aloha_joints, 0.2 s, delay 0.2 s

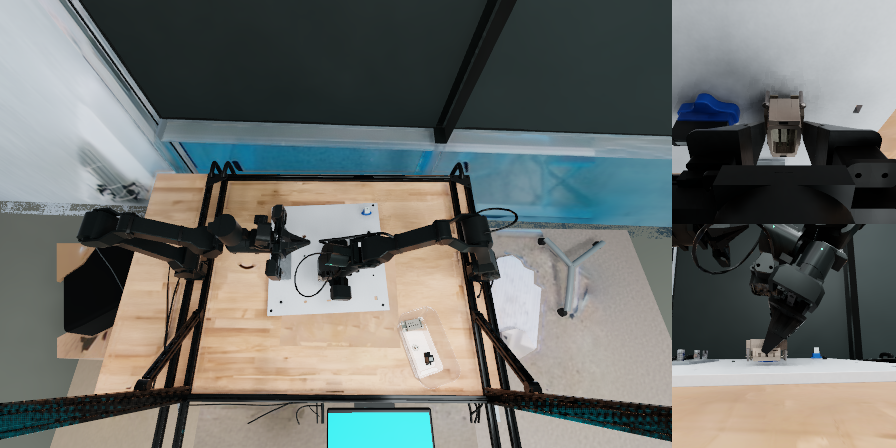R joints 3 118 79 -23 -1 -1, 487 24 57, 49 3 -87, -7 100 -1, 33. Camera 463 303 1044, 0 -42 -91, -100 -2 0
[0.046, 2.055, 1.385, -0.395, -0.010, -0.021, 0.42]

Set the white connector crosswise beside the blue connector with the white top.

[0.046, 2.029, 1.414, -0.444, -0.011, -0.021, 0.00]
